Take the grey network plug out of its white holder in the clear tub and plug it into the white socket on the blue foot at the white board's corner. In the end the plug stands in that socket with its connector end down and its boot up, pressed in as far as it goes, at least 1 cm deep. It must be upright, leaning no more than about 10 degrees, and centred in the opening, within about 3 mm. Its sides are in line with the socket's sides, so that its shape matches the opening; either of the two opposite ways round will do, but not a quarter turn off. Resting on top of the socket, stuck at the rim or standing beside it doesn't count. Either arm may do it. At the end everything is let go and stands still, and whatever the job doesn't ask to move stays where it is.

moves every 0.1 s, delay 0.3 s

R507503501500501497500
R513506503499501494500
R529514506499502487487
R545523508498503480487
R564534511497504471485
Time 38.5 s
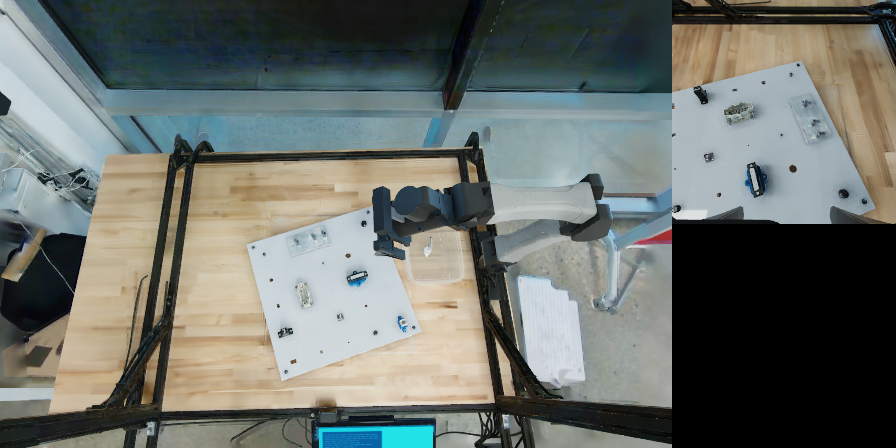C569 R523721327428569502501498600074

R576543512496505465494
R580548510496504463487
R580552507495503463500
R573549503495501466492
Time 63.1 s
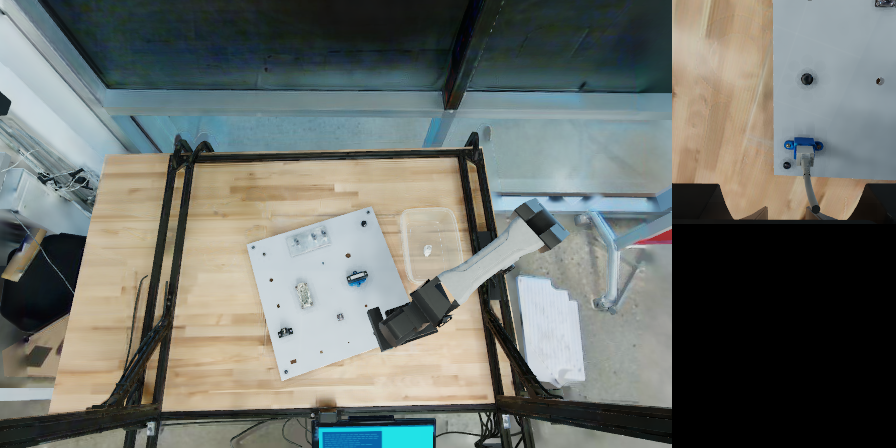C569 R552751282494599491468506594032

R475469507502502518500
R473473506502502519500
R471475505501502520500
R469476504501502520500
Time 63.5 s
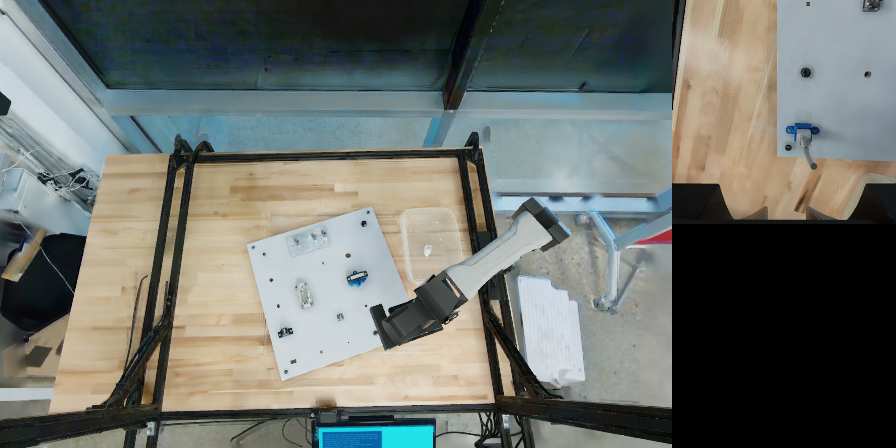C569 R554744283495600492468506594032

R468476504501502521500
R468476504500502521500
R470479505501502520500
R474487506503503516500
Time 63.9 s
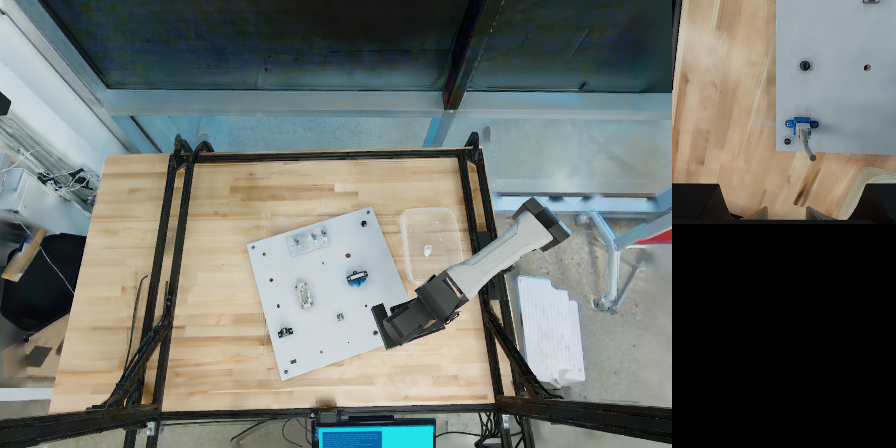C569 R555743283496600492468506594032

R478496507505503512500
R484502507505502507500
R490503507505502504500
R495503506504501502500
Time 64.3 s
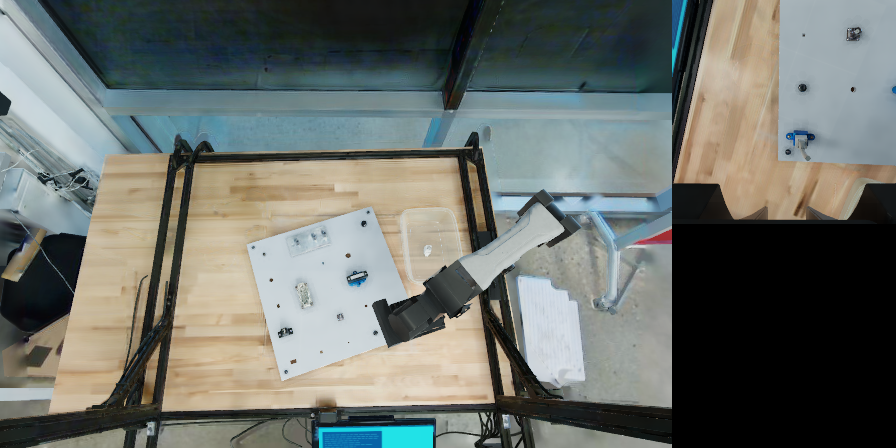C569 R550736282482598489468505594032

R498503504
R500503502
R501503501
R502503500
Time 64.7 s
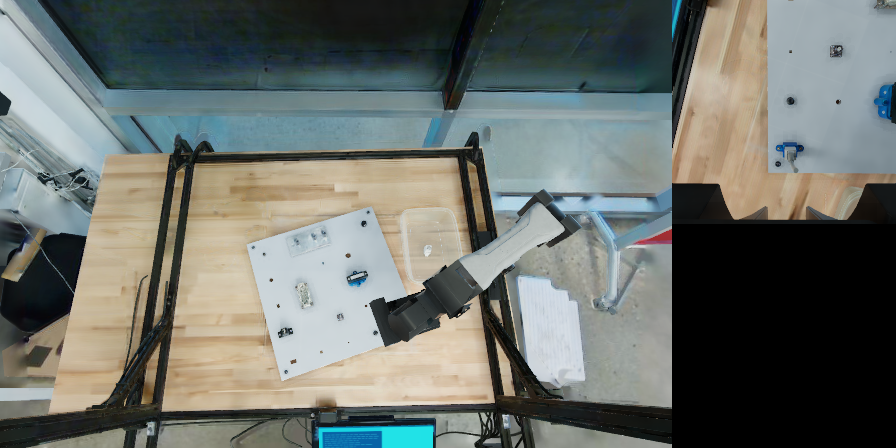C569 R547736284477597492469500595032

R502503500
R502503500
R502503500
R502503500
R502503500
R502502500
R502501500
R502501500
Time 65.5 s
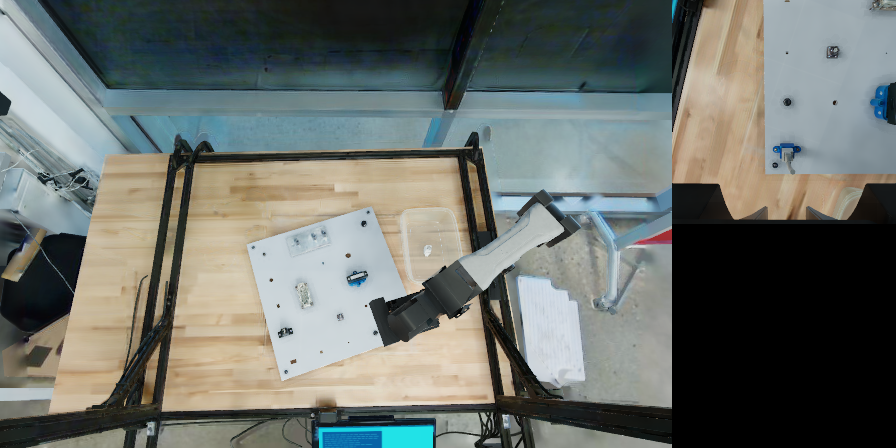C569 R547737284477597493469499595032

R502501500
R502501500
R502501500
hold
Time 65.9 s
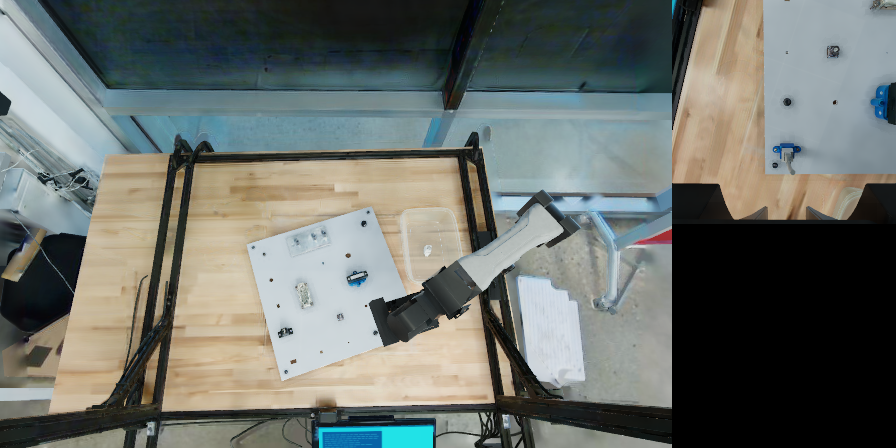C569 R547737284478597493469499595032

hold
hold
hold
hold
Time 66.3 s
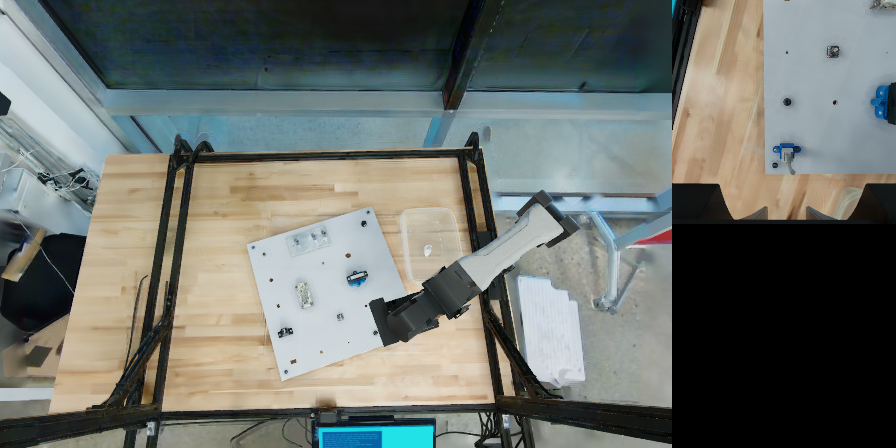C569 R547737284478597493469499595032

hold
hold
hold
hold
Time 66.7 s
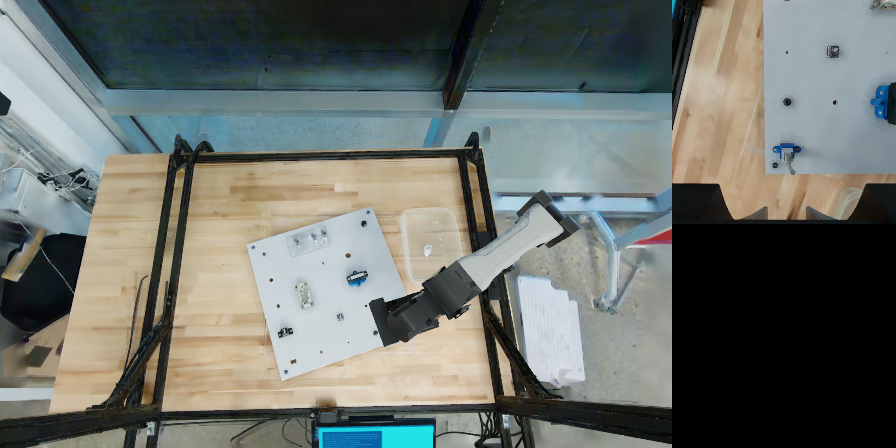C569 R547737284478597493469499595032

done
